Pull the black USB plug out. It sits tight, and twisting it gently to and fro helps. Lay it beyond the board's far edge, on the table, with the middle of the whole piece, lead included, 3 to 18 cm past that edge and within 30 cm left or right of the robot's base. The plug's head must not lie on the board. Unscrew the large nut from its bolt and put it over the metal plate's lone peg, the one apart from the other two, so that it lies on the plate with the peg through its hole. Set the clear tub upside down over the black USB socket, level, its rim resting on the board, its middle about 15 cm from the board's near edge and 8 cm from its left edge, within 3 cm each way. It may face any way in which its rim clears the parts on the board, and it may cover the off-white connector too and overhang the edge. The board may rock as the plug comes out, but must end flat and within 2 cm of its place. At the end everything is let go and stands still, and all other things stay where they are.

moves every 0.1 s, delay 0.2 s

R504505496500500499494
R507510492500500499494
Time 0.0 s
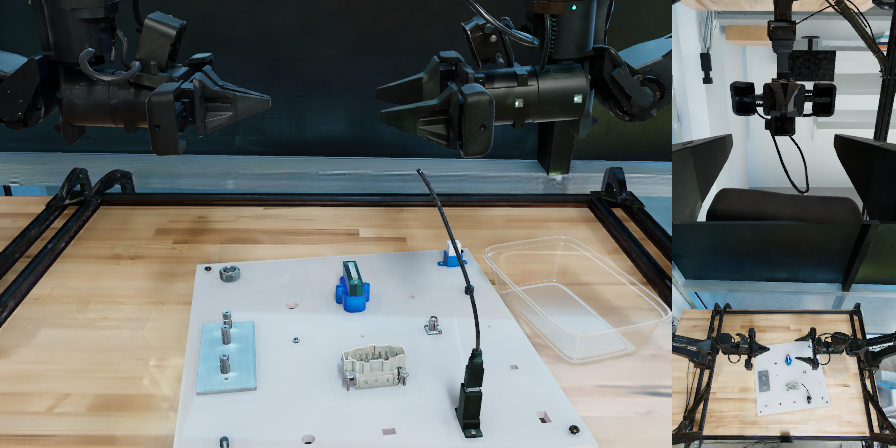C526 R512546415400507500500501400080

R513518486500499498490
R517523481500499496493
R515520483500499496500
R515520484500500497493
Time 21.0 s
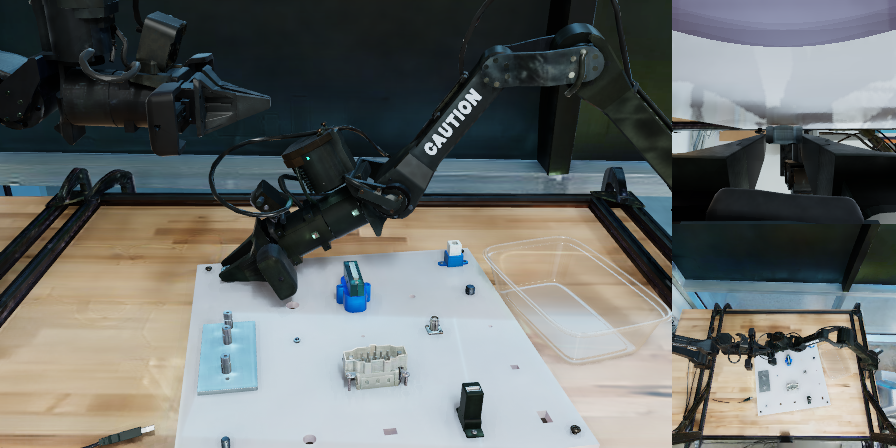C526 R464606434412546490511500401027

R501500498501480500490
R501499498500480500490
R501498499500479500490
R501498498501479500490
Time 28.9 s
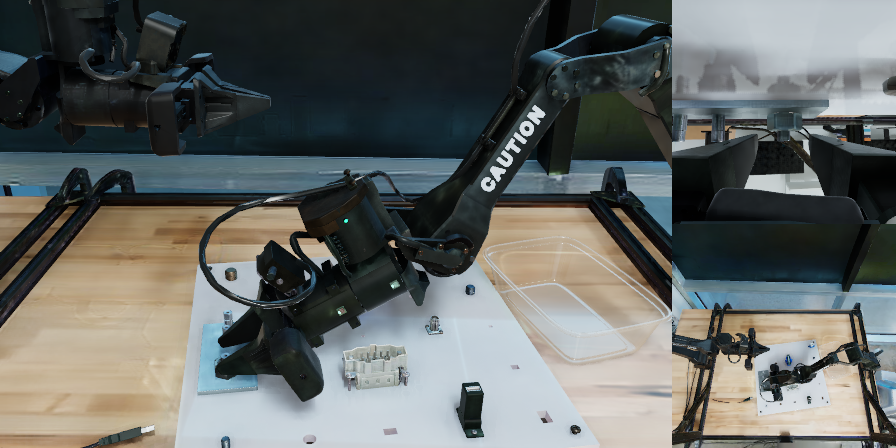C526 R473602385412547488514500401040

R527481518499496490506
R528485520499496489500
R517491512500498494500
R517492512500498494500
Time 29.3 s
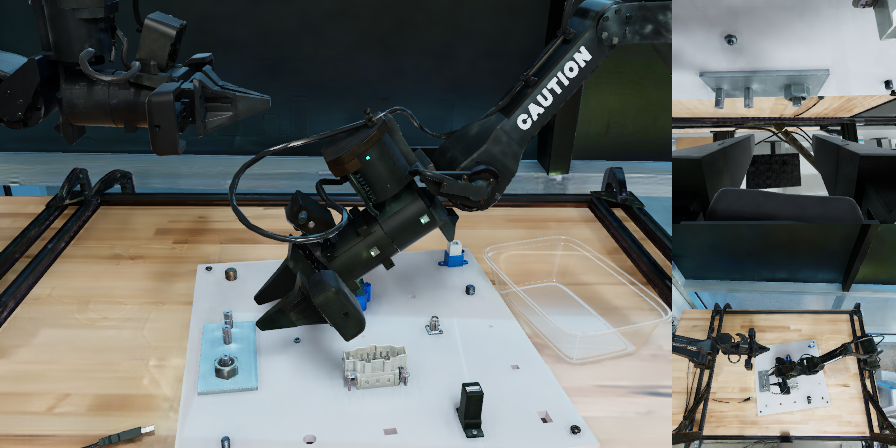C526 R483592391419556483517496402045

R522488515499496491500
R527485521499496489500
R519490513499497493500
R519490513499497493505
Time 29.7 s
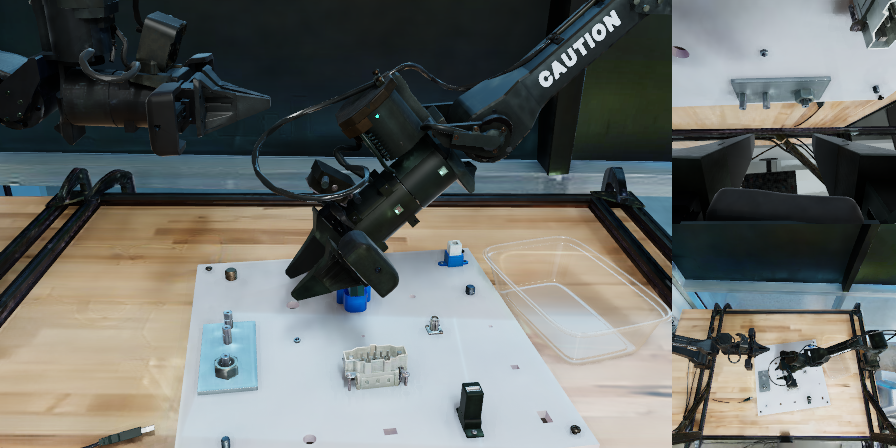C526 R491588397426565480521493402045

R524489517499497491505
R528485521499496489500
R518490513500497493500
R519493514500497493500
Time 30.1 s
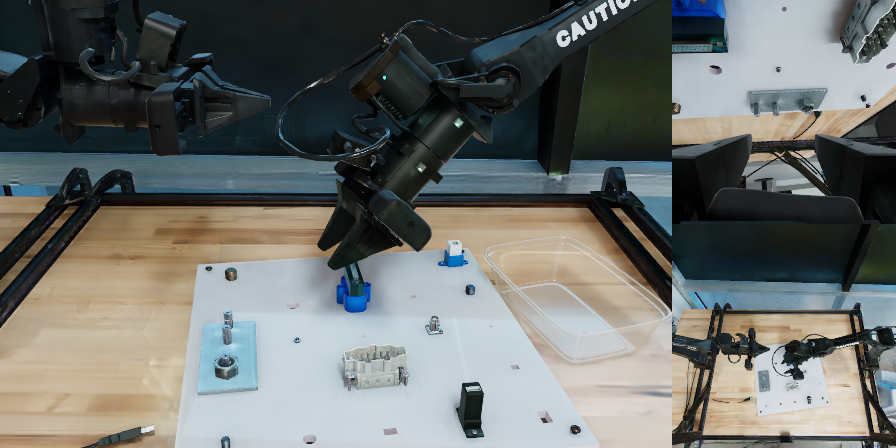C526 R499584403434571476523489403050

R525496518499497491500
R530494524499497490500
R518497513500498494500
R518500513500498494500
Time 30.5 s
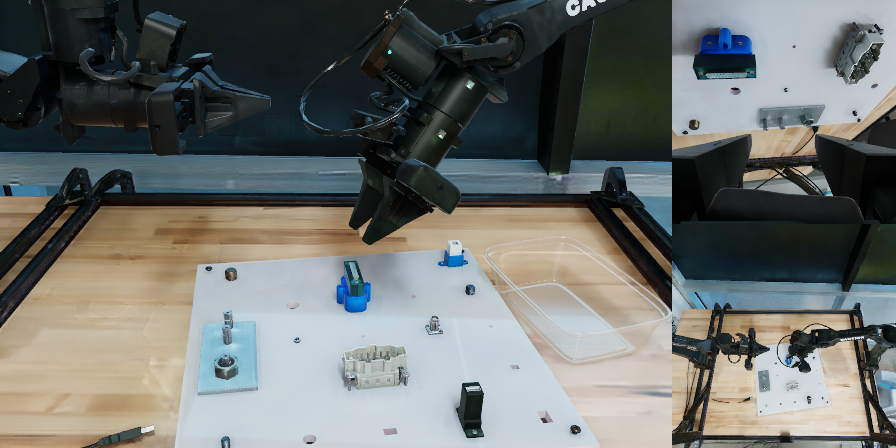C526 R510580411445579472526484405050

R524504518499497492500
R530505524499497491500
R519504514499497494500
R519503514499498494500
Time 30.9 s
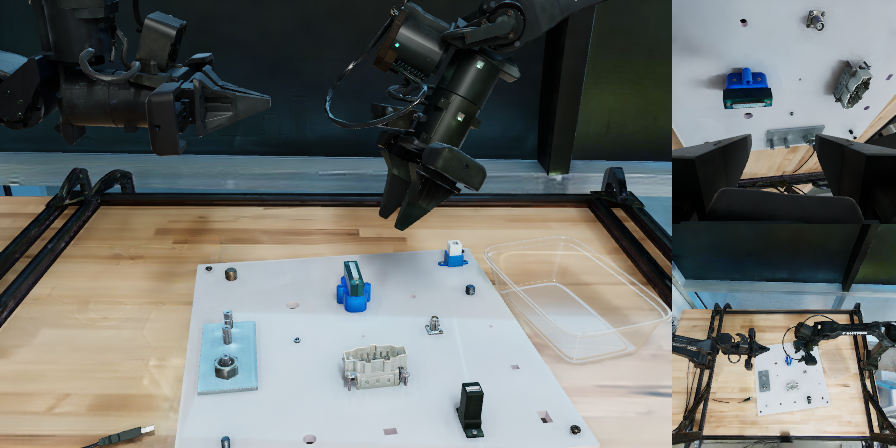C526 R519580418455584470527480406050

R524504518499497493500
R530506523500497491500
R520504514500498494500
R519504515499498494500
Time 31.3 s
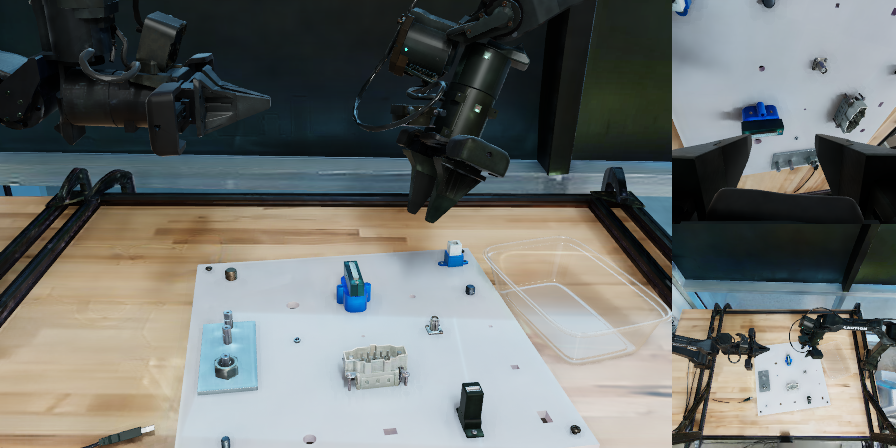C526 R528581424464587467528476407050

R525505519499497492500
R531506523499496491500
R521504514499498494500
R519503515500498494500
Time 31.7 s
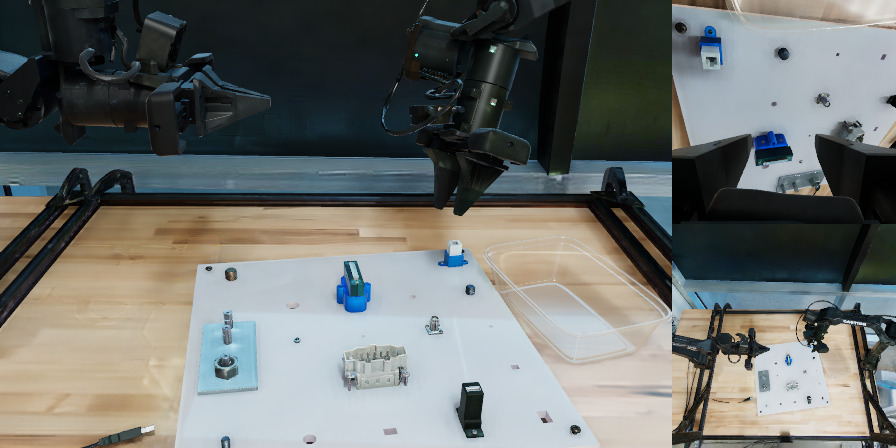C526 R537583431474590464529472408050

R524504519500497492500
R530506523499496490500
R520504515499498494500
R520504514499498494500
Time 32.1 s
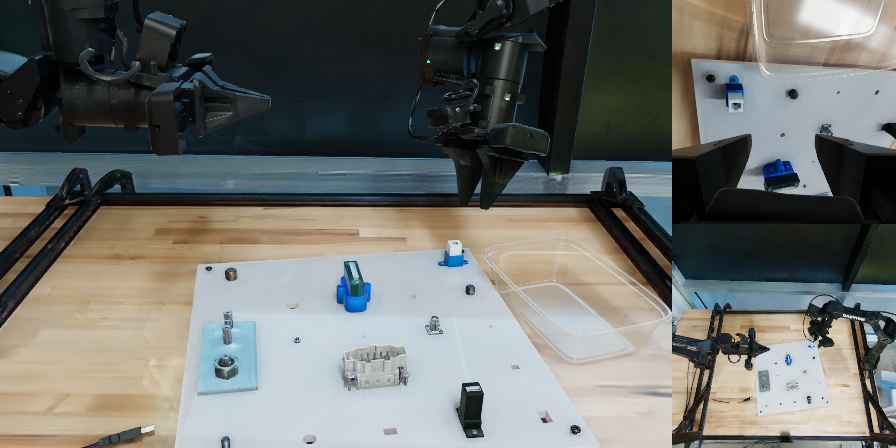C526 R547584439484591463530469410050

R524506517500497492500
R526507519499497491500
R517504513499498494500
R512508506499498494500
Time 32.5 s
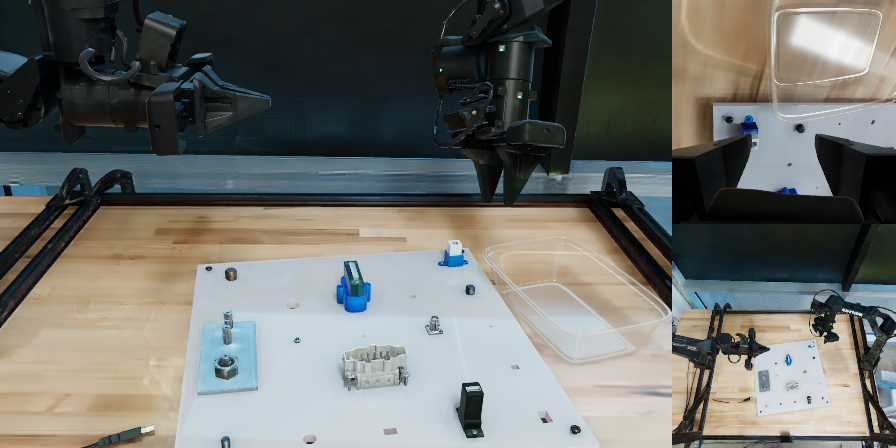C526 R556586445494592461530464411050

R511511503500497493500
R512512502499497492500
R509509502499498494500
R507507501499499496500
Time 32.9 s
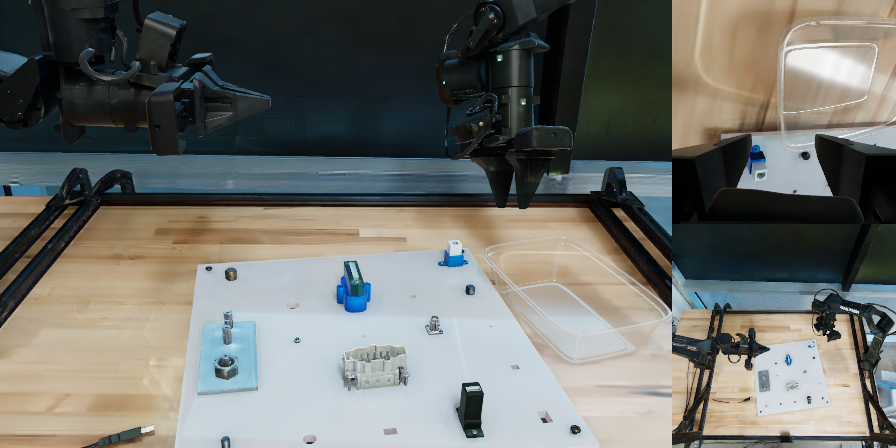C526 R561590448504592461529461413050

R505506500500499497500
R502506498500499497500
R501506498500499497500
R502506498
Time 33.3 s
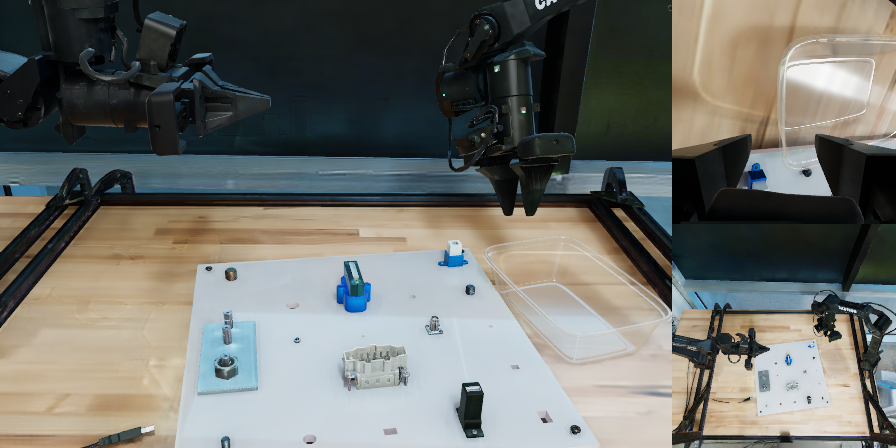C526 R563592448510591460528459413050

R502506498500499497500
R501504498
hold
hold
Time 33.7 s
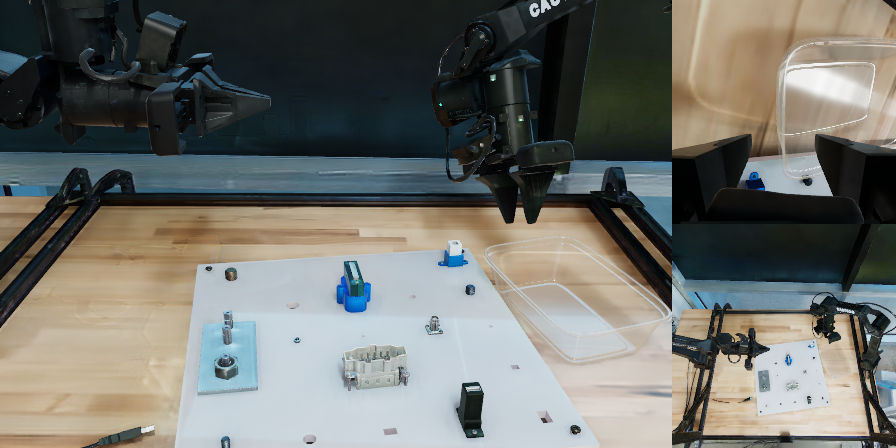C526 R564595447513591460528458414050

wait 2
R501506498499500500495
R502511496500500500495
R503520491500500500492
R503526488500500500494
